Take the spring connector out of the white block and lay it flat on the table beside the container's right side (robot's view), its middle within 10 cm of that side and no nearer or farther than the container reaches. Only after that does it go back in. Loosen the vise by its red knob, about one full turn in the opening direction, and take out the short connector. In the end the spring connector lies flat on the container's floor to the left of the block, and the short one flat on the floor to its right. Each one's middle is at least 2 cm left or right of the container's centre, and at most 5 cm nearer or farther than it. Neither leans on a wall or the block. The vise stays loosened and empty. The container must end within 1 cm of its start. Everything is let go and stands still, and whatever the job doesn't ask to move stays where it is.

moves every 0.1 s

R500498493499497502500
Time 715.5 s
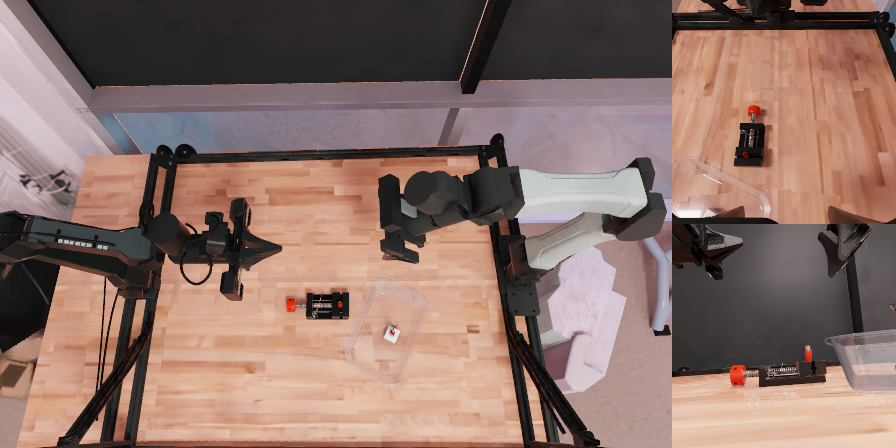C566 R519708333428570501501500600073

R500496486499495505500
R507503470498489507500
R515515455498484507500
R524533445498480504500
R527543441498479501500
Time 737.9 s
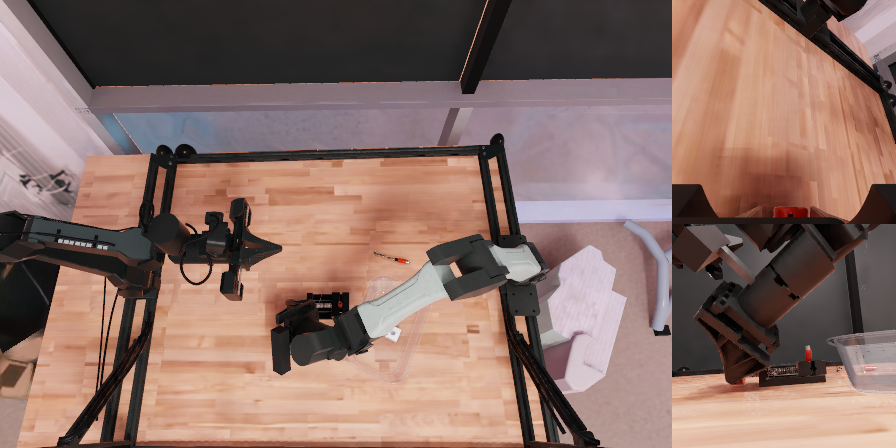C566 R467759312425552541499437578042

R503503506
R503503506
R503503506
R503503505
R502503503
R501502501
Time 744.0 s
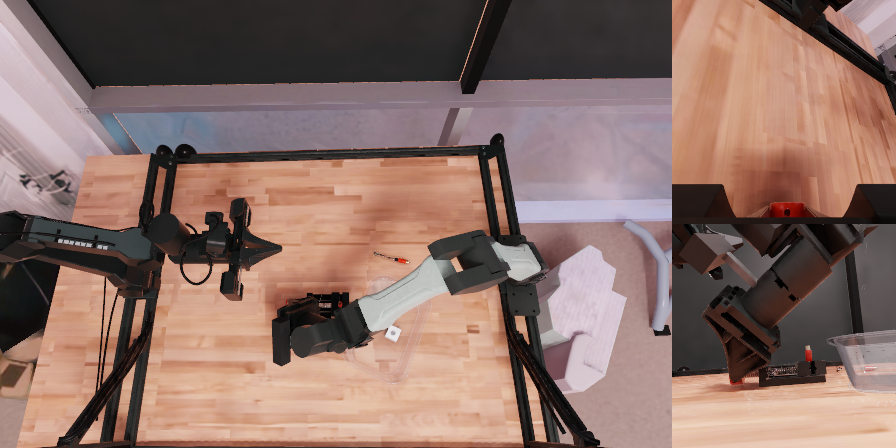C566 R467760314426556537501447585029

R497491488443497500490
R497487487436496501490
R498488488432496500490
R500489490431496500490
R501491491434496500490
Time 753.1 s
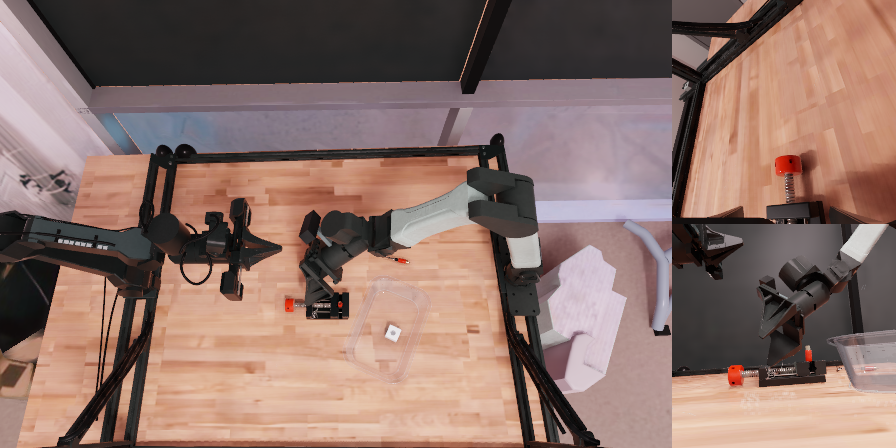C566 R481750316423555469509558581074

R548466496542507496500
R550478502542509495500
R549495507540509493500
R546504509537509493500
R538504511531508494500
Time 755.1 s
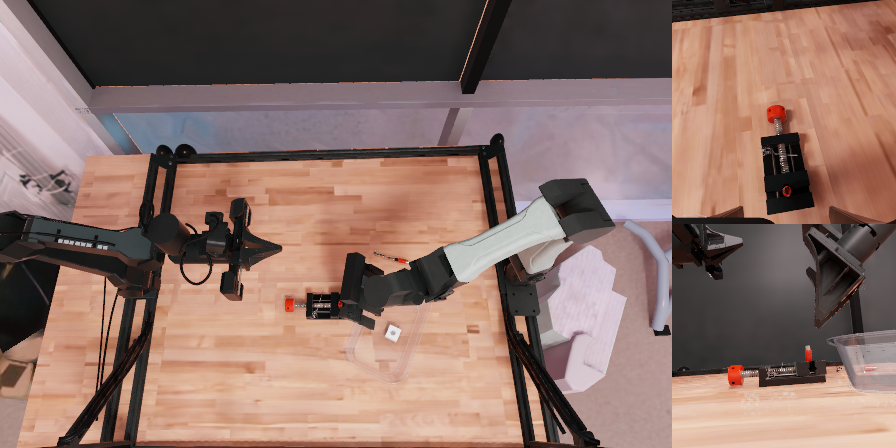C566 R502742312426566513517500598074

hold
hold
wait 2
R489503500499499501460
R478505500498498502460
R475514501498499501467
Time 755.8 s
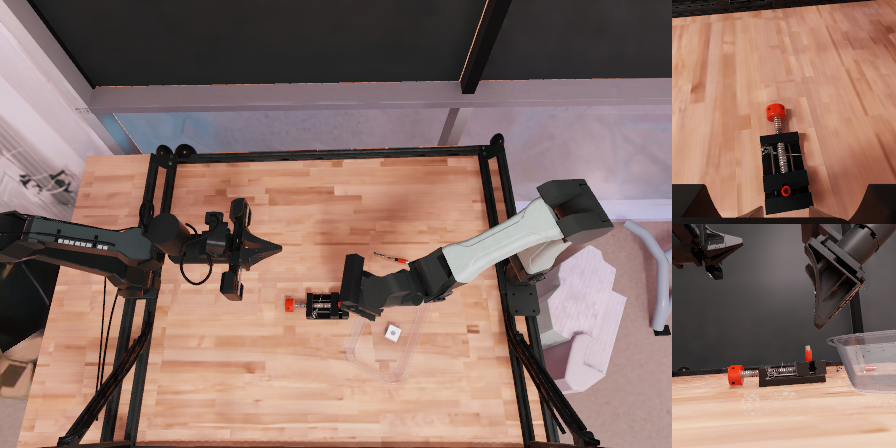C566 R502745312427567514517498599030

R472519500498499501488
R473514499497499504507
R473507496496499506500
R475504494495499508500
R479508494495499507500
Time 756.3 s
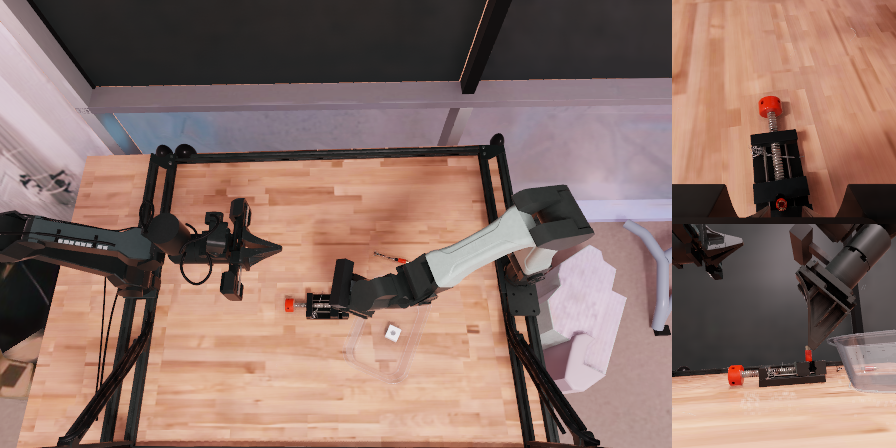C566 R498752313428568515517496598027

R484509495496499505500
R490510497497499503500
R493509498497499502500
R493507498497499502500
R493506498497499502500
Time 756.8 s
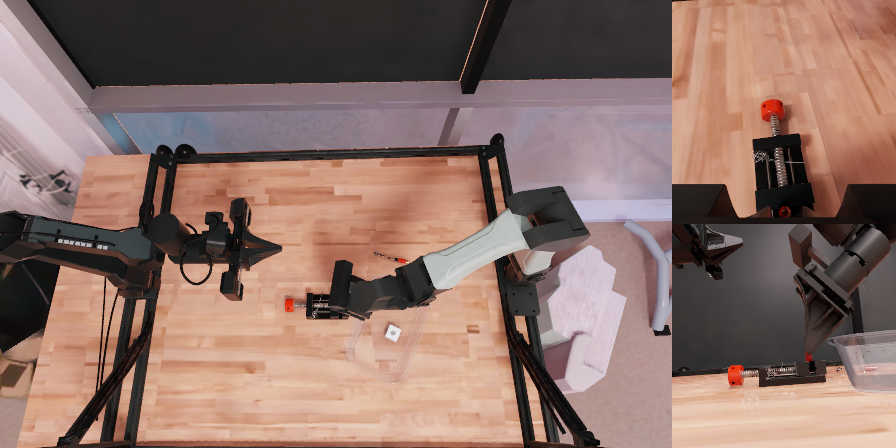C566 R497754313427566515517497598027

R492505498497499502500
R493505498497499501500
R493506498497499501500
R494505499
R496502499
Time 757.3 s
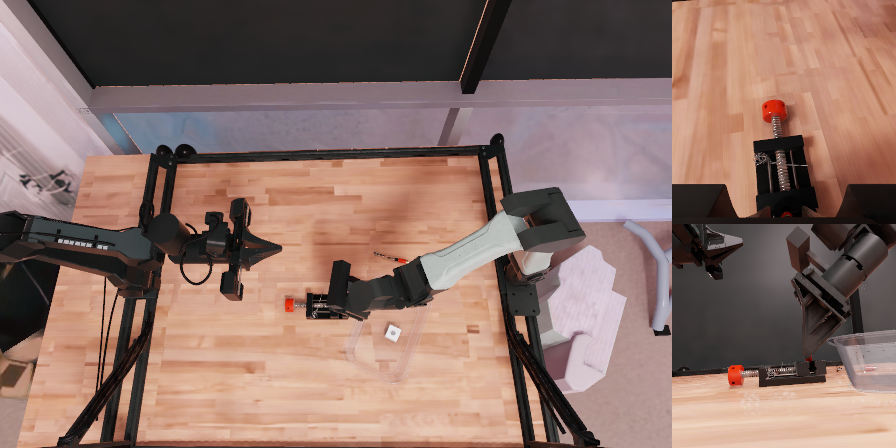C566 R496755313426566513517499599027

R497499499
R498498499
hold
hold
hold
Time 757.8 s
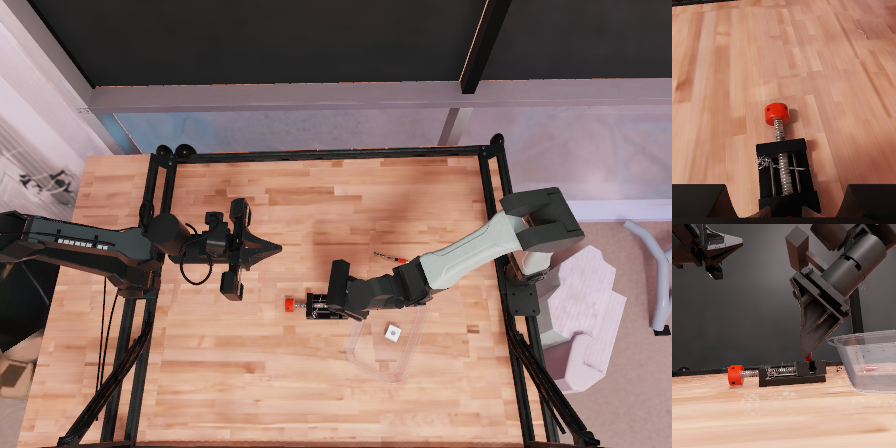C566 R495755312426566512516501599027

R501500501501501499472
R502500501501501499472
R501493501501501499485
R500486499500500499492
R500480499500500499492
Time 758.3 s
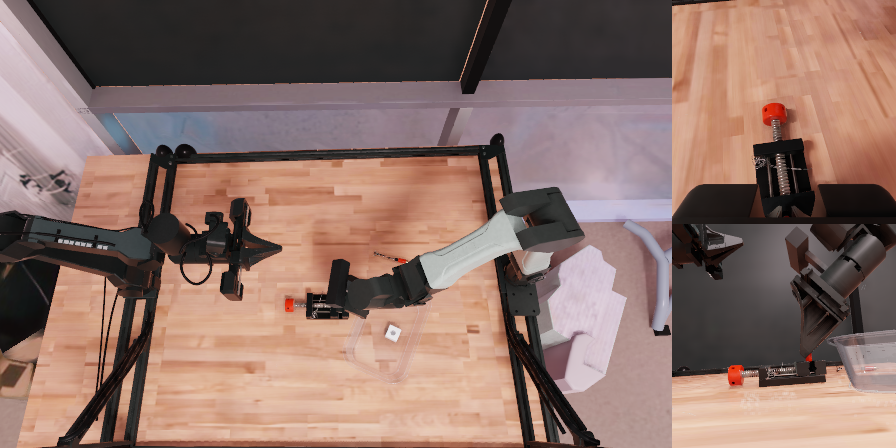C566 R495755313426566513517500599008

R501474499500500499492
R501470499
R501466499
R502461499
R503459499
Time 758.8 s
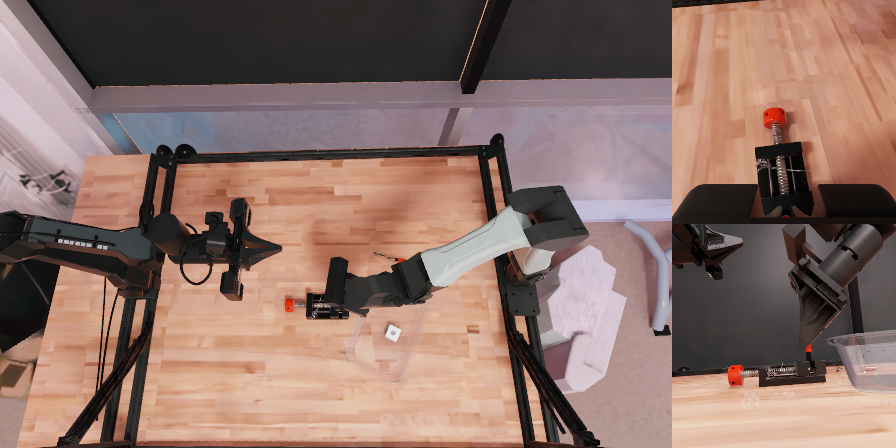C566 R495750313427567513517499599008

R505450498500498499492
R506444497500497498492
R514456496502490492492
R524473497504483485492
R541493498508474474492
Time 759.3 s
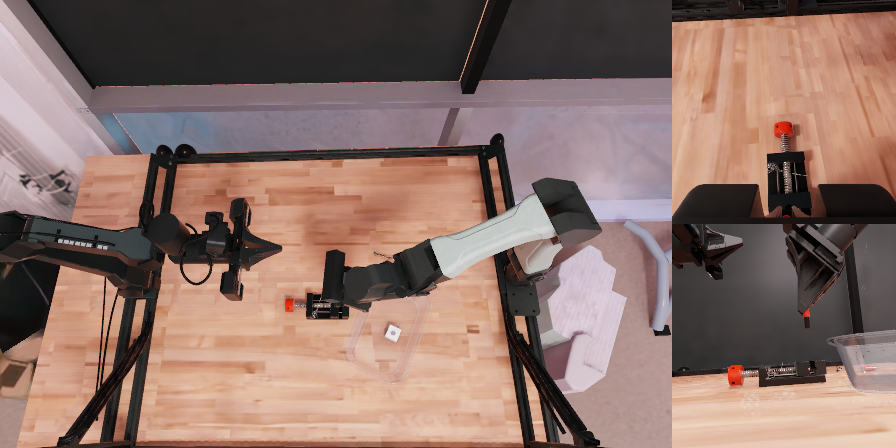C566 R495737312428569508510498600008

R553504499511467465492
R558504498513463462492
R559505496514460460492
R559507498514461459492
R559506499514462459492
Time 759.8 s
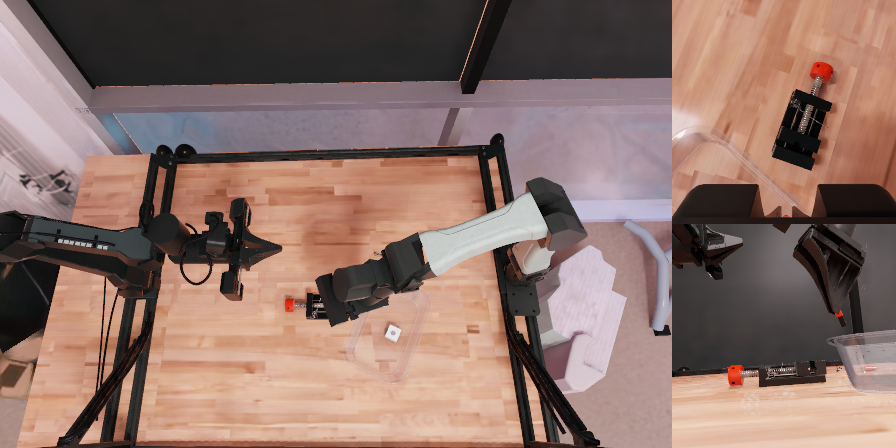C566 R511739312464593496464490593008

R555501499513466463492
R551496498512468467492
R544500498510473473492
R536506499509477478492
R524517499506484485492
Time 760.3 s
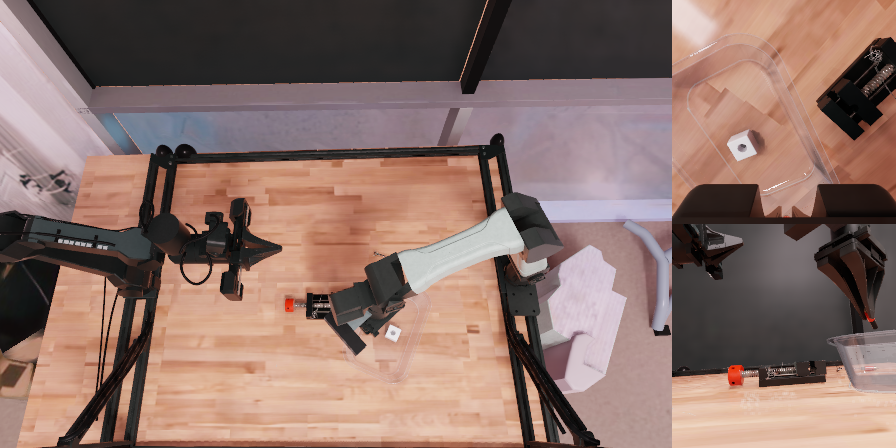C566 R523742311498600500434499575008

R514526498504490491492
R509533498502495495492
R506540498501497498492
R501538496501498500492
R498533495
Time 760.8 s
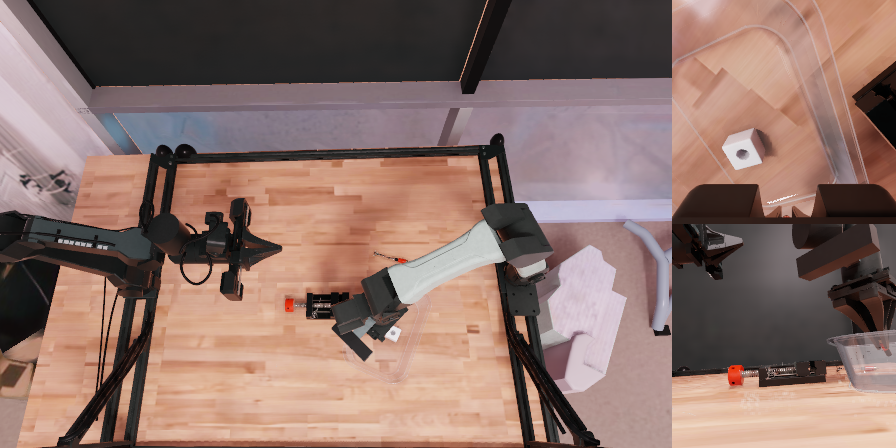C566 R528755313508600503431503572008

R497521494
R498512495500498502492
R498505495
R499503495
R501502496
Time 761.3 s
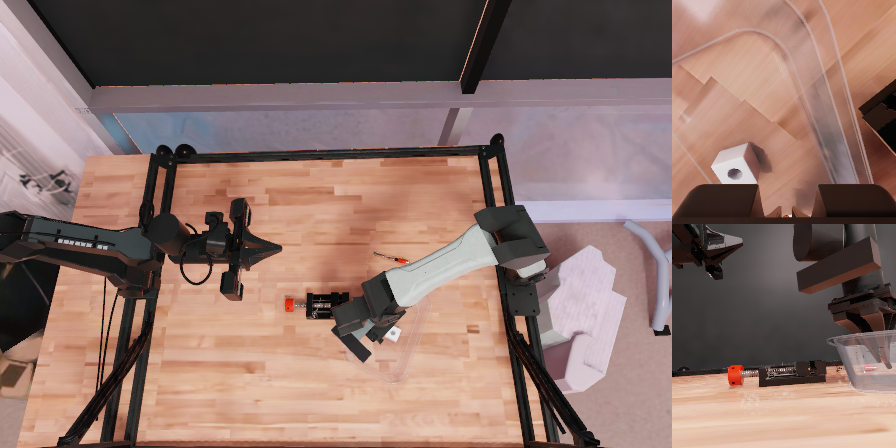C566 R527759312506600503431502572008

R501501496
R502501496
R502501496
R502501497
R501501498
hold
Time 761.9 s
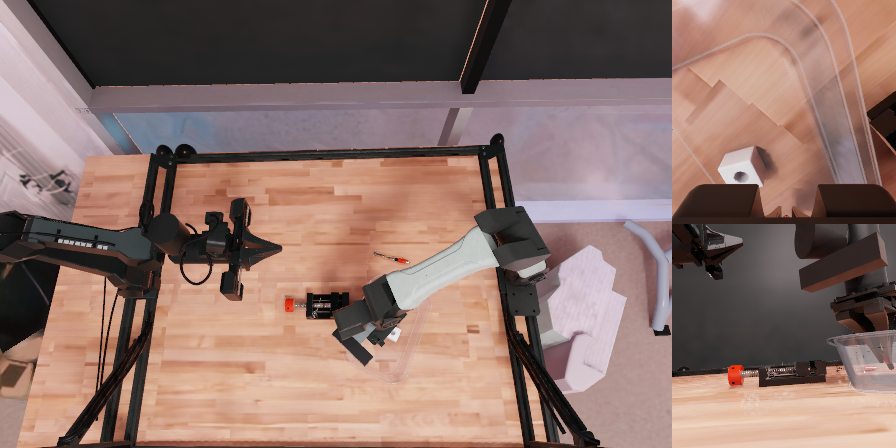C566 R528759311506600503429502571008

hold
hold
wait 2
R501499501500500500514
R502498501500500499512
R504488502501500498512
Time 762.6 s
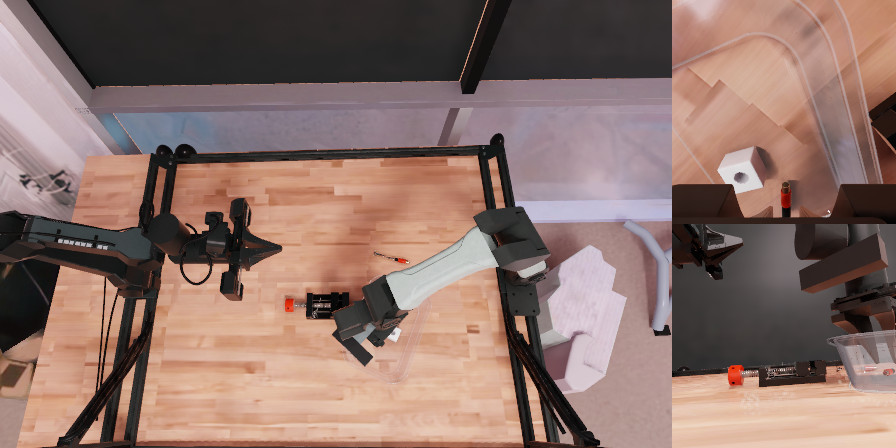C566 R528759311506600503429502571023

R506479502
R505457502501501498500
R502435501
R495435503498509506526
R496445508497517510526
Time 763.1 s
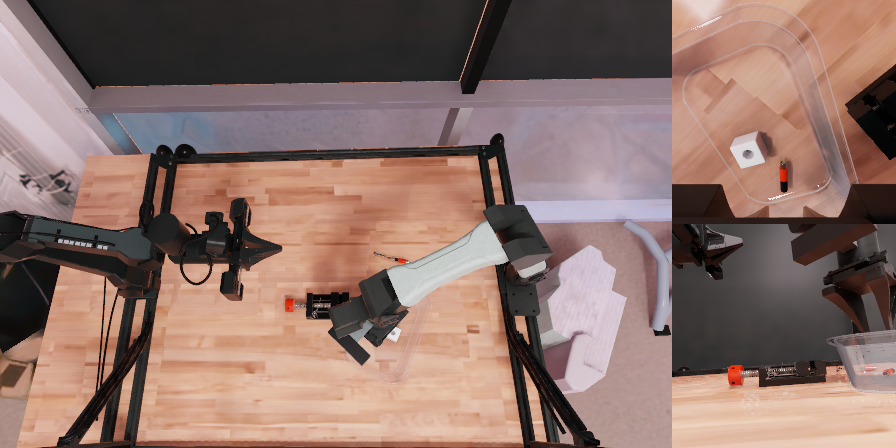C566 R526748310505600503430501572039

R506464522496532511516
R508478533496544512500
R512488541496552512500
R510492540495554514500
R506492537496553516500
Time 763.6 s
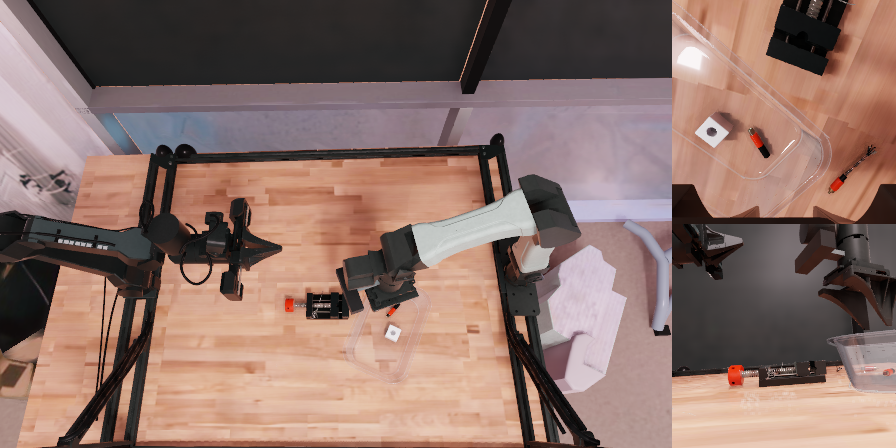C566 R532743321497600500468499595047

R504491536496552518500
R502491534497547517500
R502492532497542516500
R502500531498529512500
R504507532499517509500
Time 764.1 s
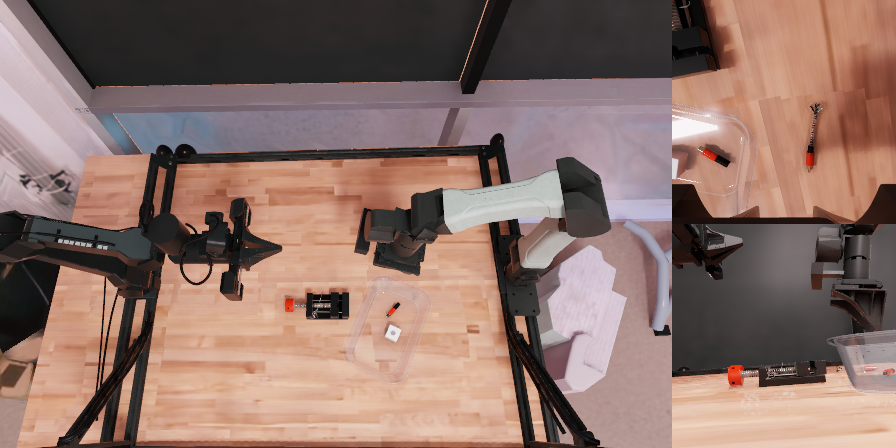C566 R538745334484599503523501597047

R504509525500509505500
R504506517501505503500
R499499509501502504500
R497496506501501504500
R497494505501501504500
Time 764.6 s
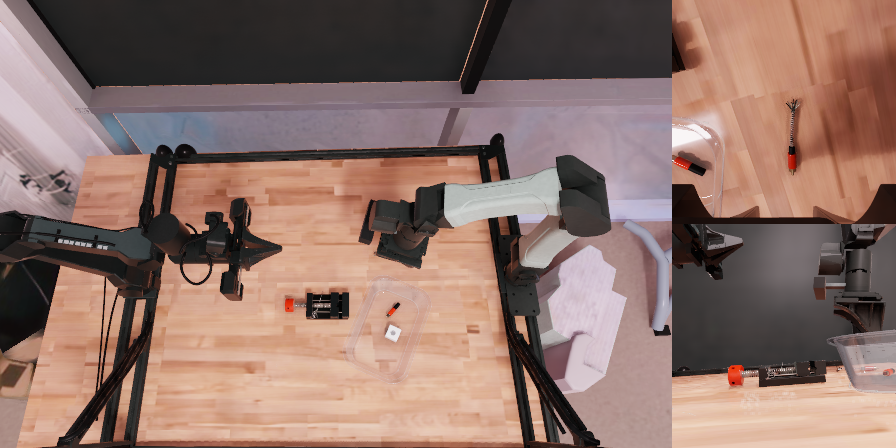C566 R540748338485599504528501596047

R498494505501501504500
R499494505501502503500
R499494505500502503500
R499494504500501503500
R499495503
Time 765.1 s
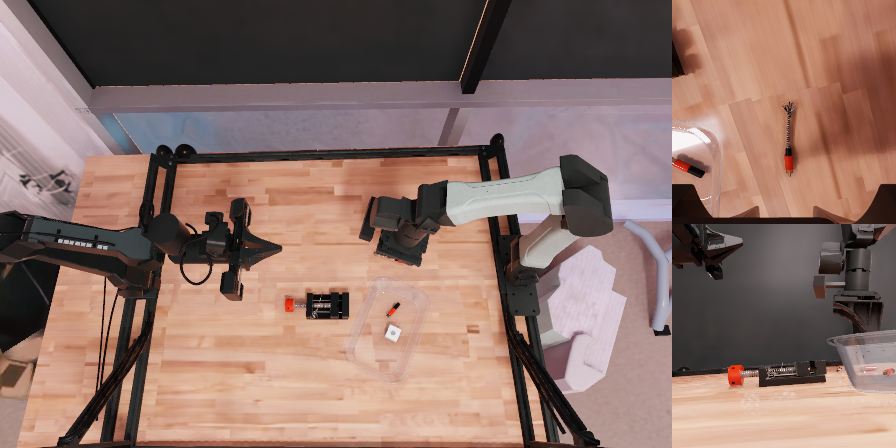C566 R540748339483598504529501596047

R500497501
hold
hold
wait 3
R492505502500499499483
R485509504499498498483
